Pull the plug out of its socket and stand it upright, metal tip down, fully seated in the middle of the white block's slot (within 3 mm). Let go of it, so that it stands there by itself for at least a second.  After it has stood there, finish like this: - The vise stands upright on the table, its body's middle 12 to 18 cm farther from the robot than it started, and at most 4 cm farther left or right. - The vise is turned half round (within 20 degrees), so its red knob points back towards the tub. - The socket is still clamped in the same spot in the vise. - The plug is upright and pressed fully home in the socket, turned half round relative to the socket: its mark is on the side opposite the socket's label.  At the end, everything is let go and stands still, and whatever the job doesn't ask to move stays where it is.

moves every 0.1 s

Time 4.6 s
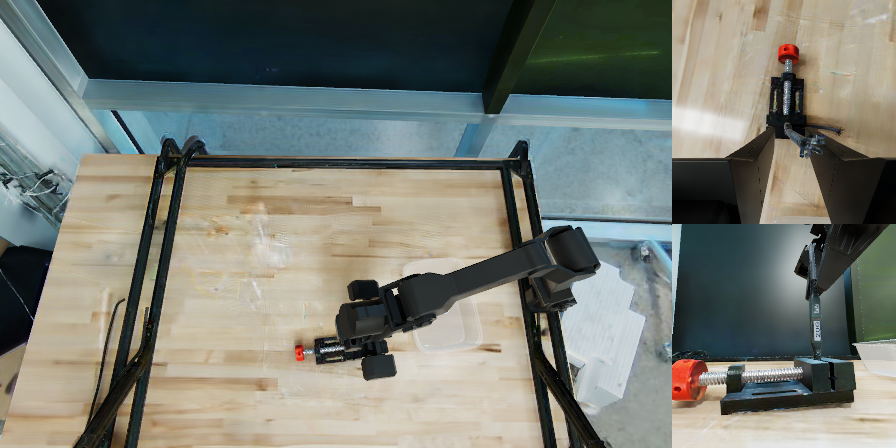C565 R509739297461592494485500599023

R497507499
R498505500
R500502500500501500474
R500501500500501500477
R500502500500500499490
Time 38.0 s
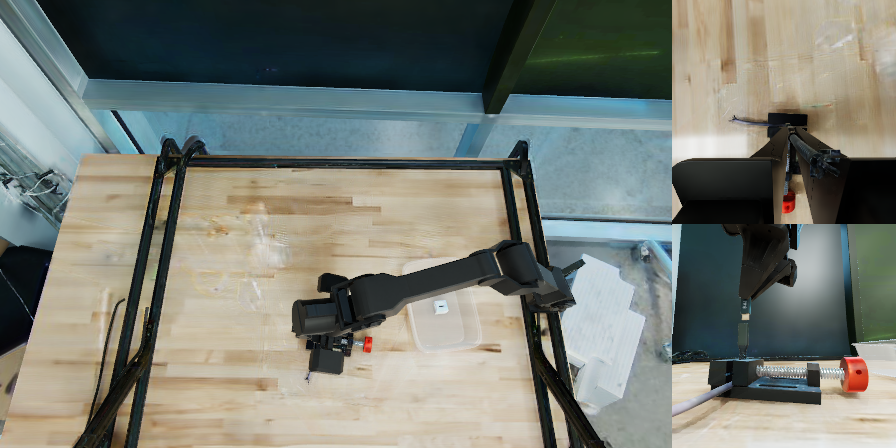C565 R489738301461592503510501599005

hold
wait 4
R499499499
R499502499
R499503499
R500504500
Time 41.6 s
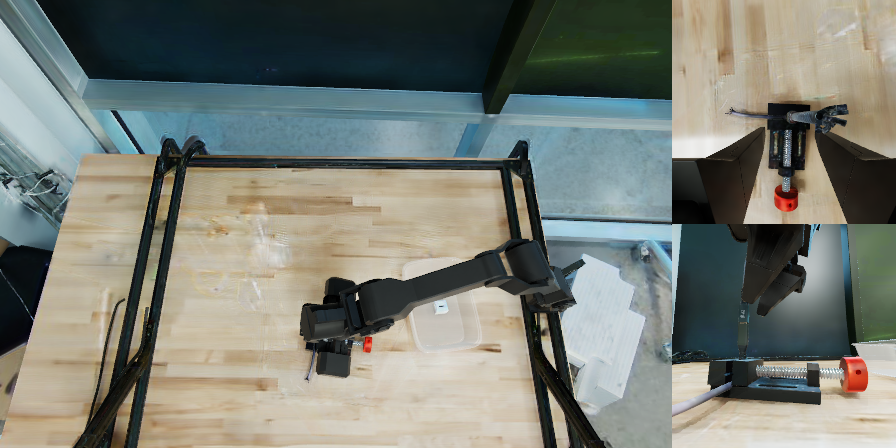C565 R494742300460592504511500599045

R524521495500502503500
R528523496500502502500
R527522498500502502500
R523517498500502502500
R515511499
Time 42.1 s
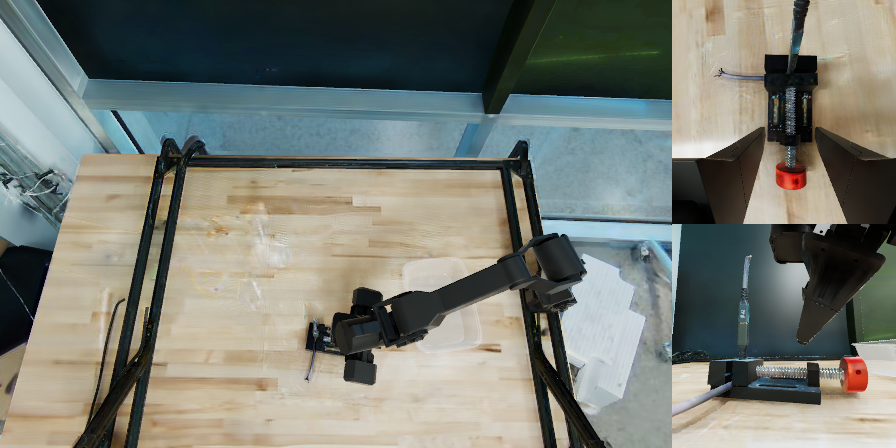C565 R506751298457590506514500599045

R506503500
hold
hold
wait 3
R500505500
R500510500
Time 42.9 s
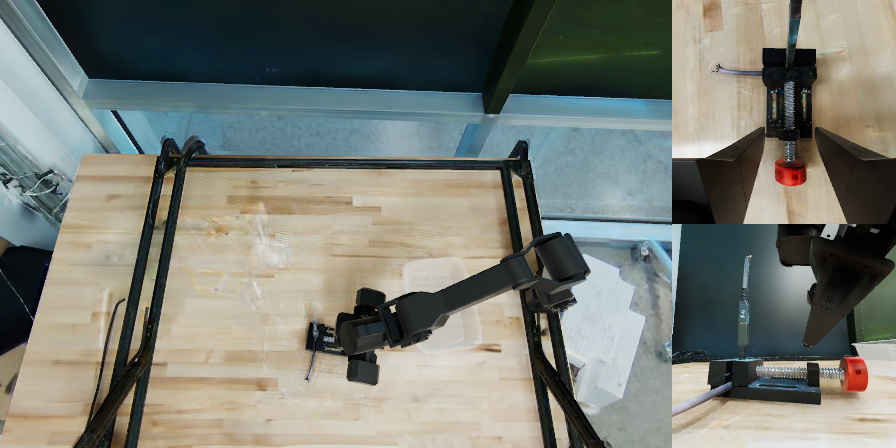C565 R507752298456590506515501599045

R500511500
R500510500
R500510500
R500507500
R500505500500499500494
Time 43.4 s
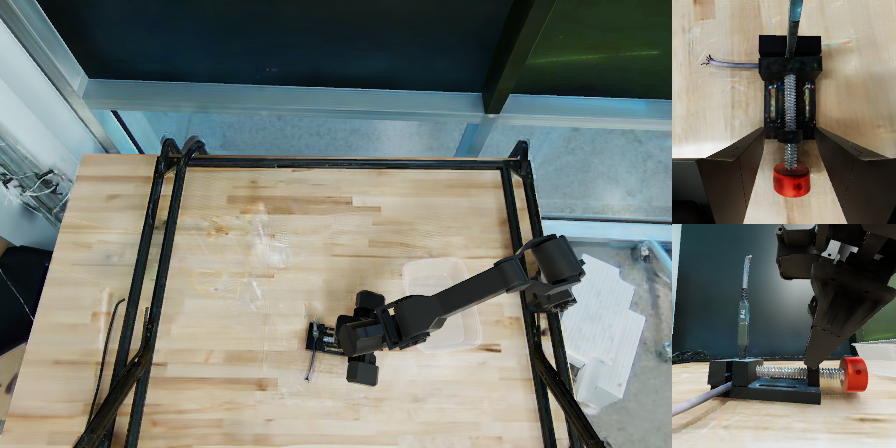C565 R507756298456590506515501599042

R500506500500499500494
R500507500
R501507500
R500506500
R501506500
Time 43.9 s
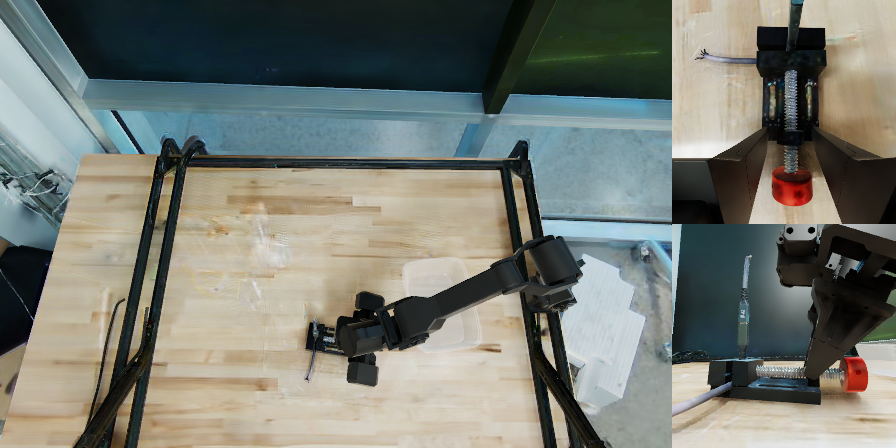C565 R507759298456590506514501599039

R500505500
R501503500500500500461
R500501500500500500461
R500501500500500500476
R500500500500500500480
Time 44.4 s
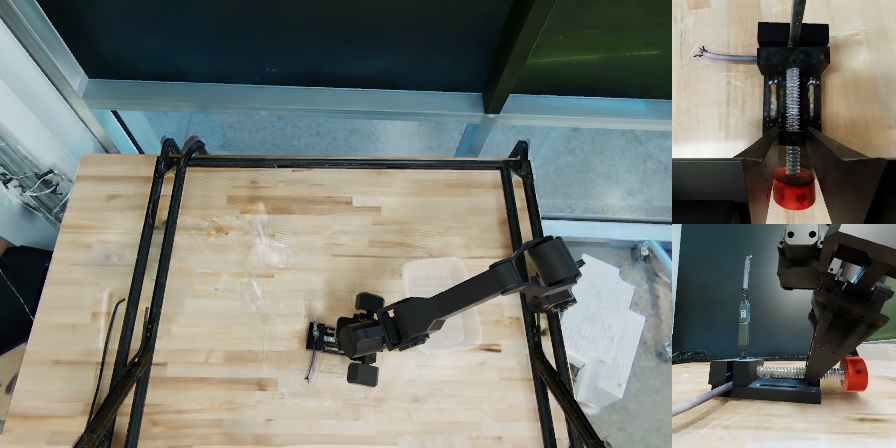C565 R507759298456590506514501599020

R500500500500500500480
R500500500500500500480
R500494500
R501489500
R500489500
R498491500
R498496499
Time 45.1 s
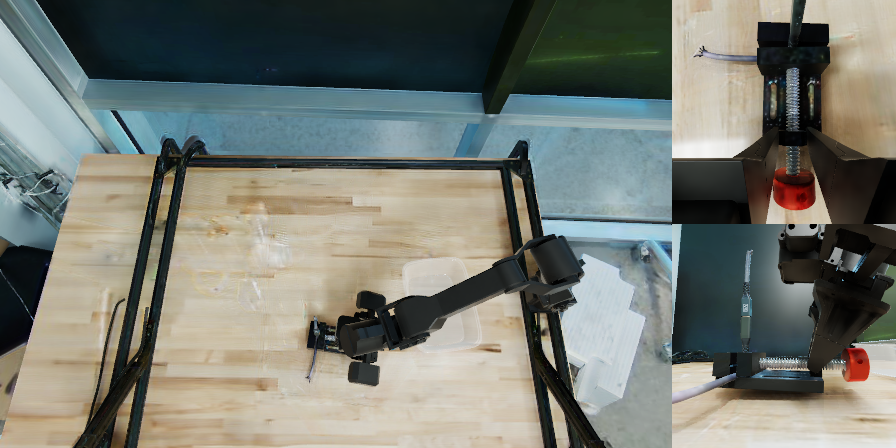C565 R508757299457590506514500599020

R499497499
R499497499
R498496499
R498497501
R498498500
R499498500
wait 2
R498500499
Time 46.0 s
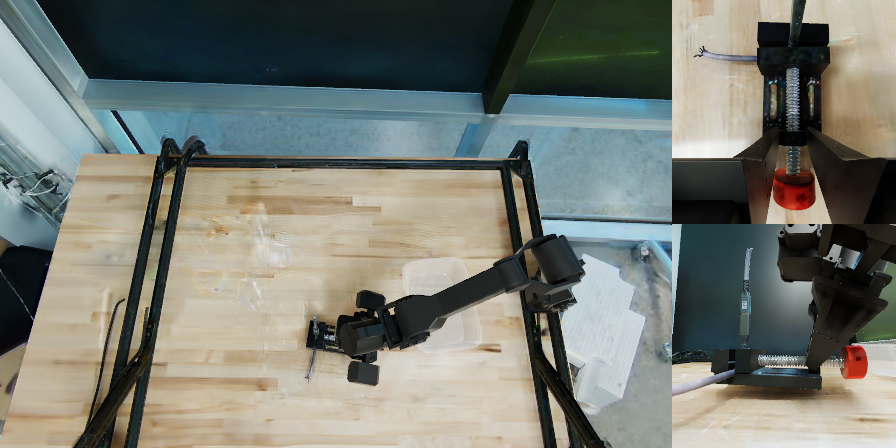C565 R507757299457590506514501599020

R489498498500498499490
R478497497500496500490
R470497496500493500490
R465496496501492500490
R461496497501492500490
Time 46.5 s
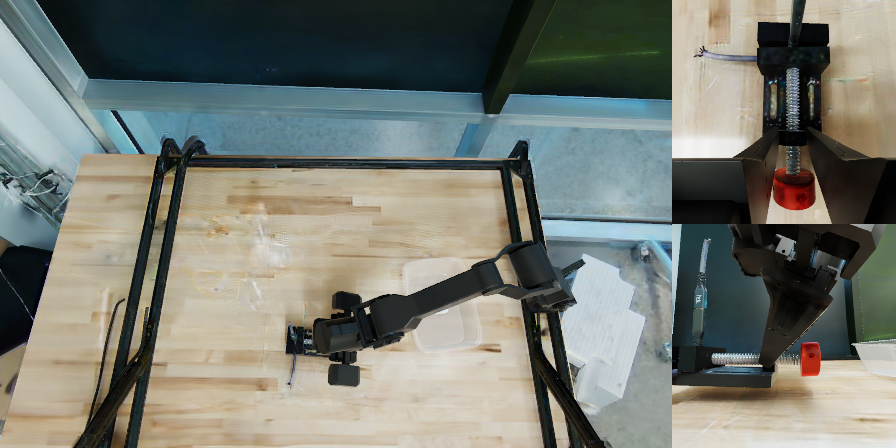C565 R494756297457590502505500600020

R461497498500491501490
R463500499500491500490
R467500501500492500490
R473500501501493501490
R480501501500494501490
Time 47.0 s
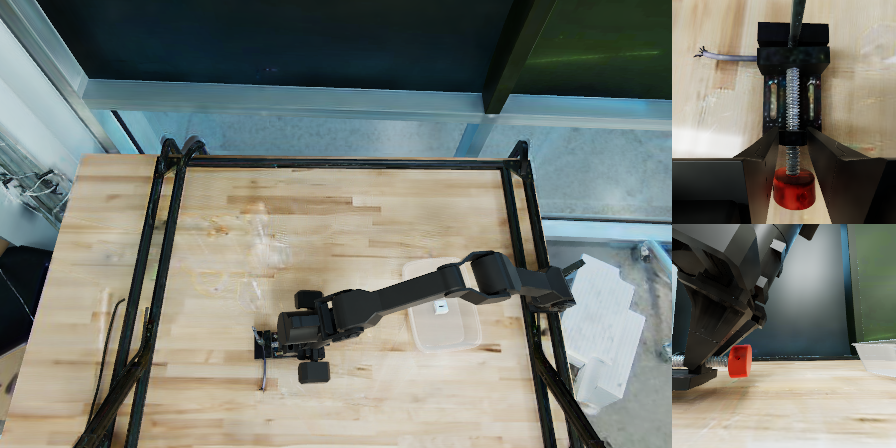C565 R478756298456590496492500600020

R488501501500496500490
R495500501
hold
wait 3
R500502500
R500504500
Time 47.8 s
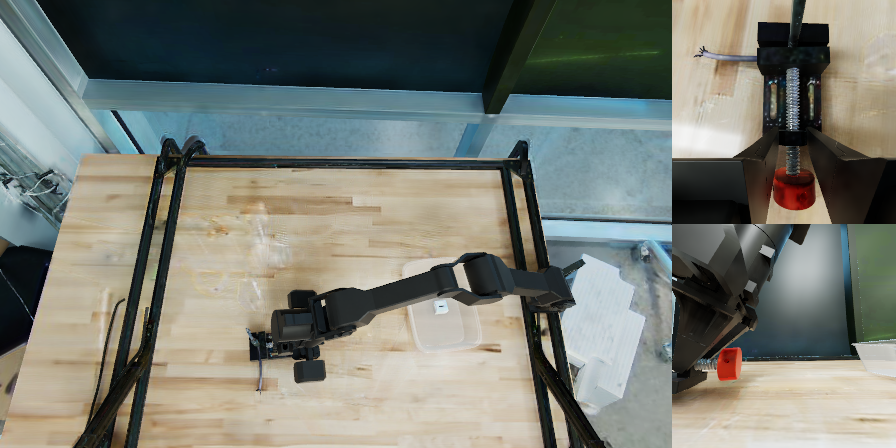C565 R476757298457590495489501599020

R500504499
R499503500
R500503500
R499504500
R500506500
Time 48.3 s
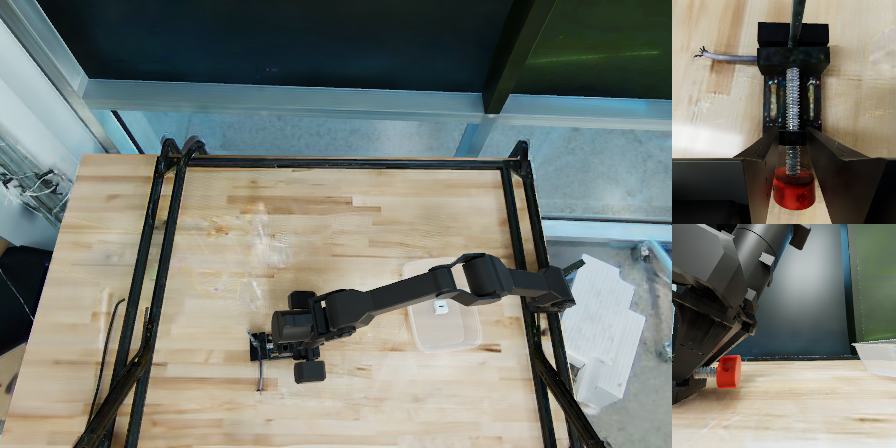C565 R476759298457590495489501599020

R501505500
R500502500
R500502500
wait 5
R501501500500500500517
R501501500500500500517
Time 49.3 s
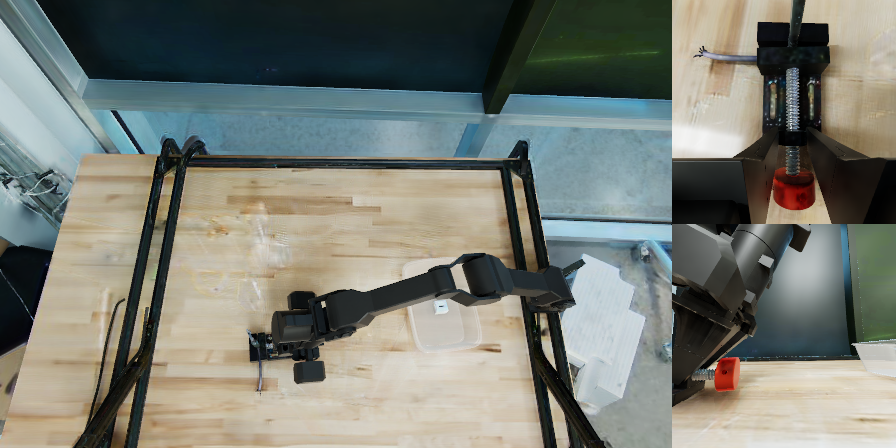C565 R475759298456590495489501599029

R501501500500500500516
hold
hold
hold
hold
R500496500500500500540
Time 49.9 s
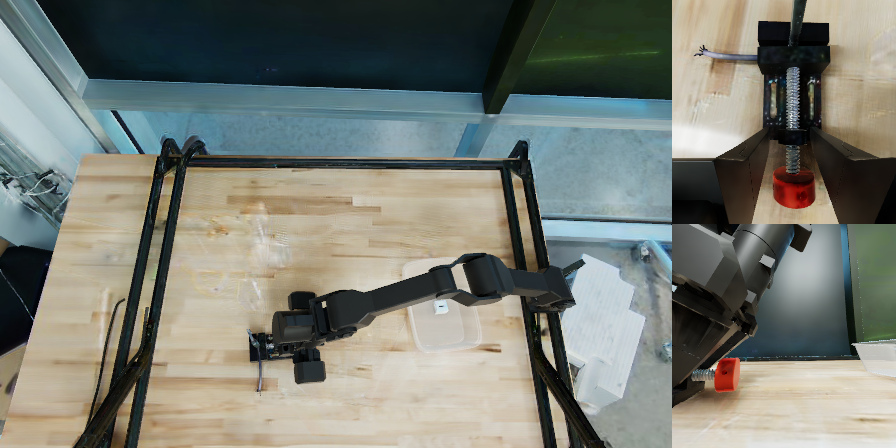C565 R476759298456590495489501599043

R500492500500500500540
R500493501500501500536
R500497500500500500514
hold
hold
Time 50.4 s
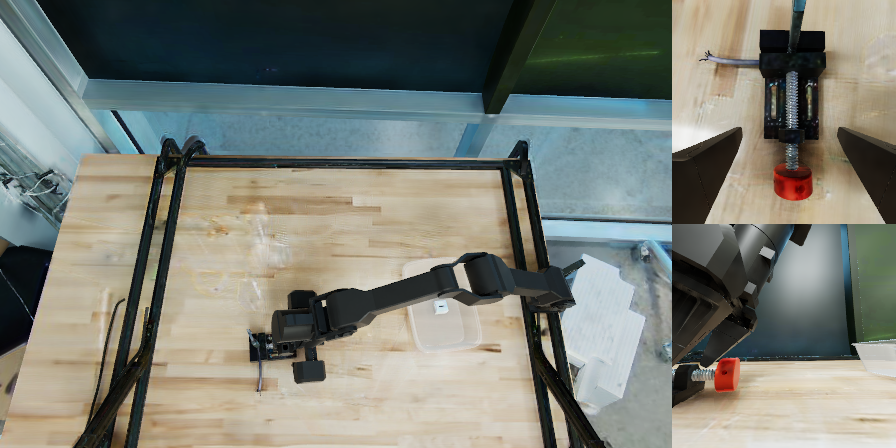C565 R476757298456590495489501599086

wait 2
R508490499
R526469500
R543455499
R540462500
R520483500
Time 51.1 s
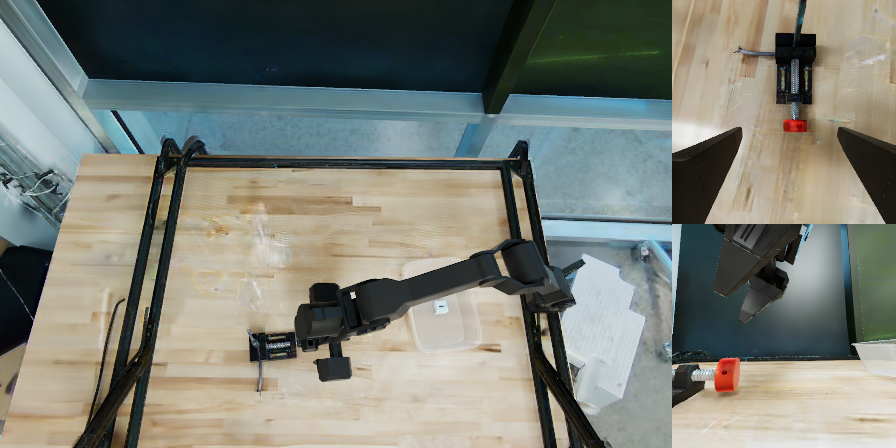C565 R488742297456589494488501599086

R505498501
hold
hold
hold
hold
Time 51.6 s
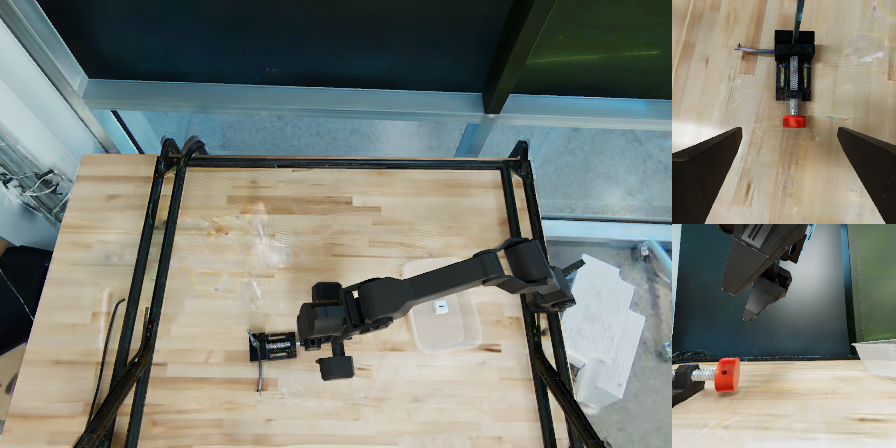C565 R489742297456590494488500599086

hold
hold
hold
hold
hold
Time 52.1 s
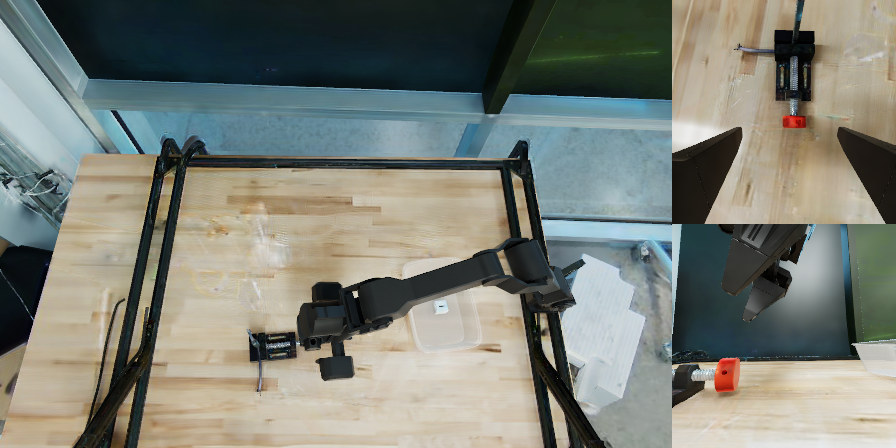C565 R489742297456590494488500599086

hold
hold
hold
hold
hold
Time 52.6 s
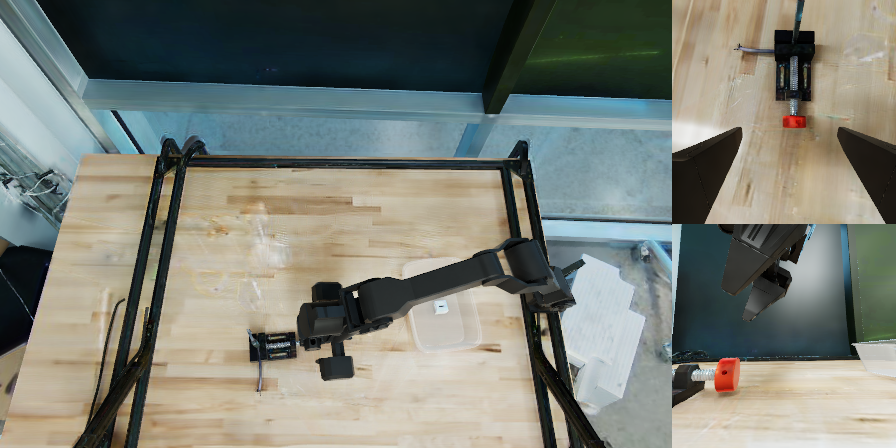C565 R489742297456590494488500599086

done
